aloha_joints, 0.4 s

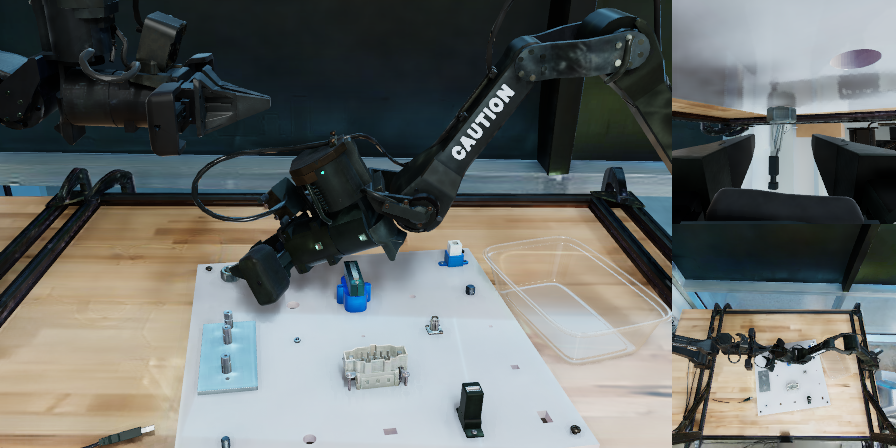R joints -2 128 73 28 19 10, 574 -71 60, 82 -34 -46, 39 92 0, 45. Camera 464 643 464, 0 -90 -44, -100 0 0
[-0.027, 2.235, 1.270, 0.491, 0.333, 0.170, 0.56]

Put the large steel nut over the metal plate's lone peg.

[-0.036, 2.252, 1.289, 0.493, 0.324, 0.168, 0.56]
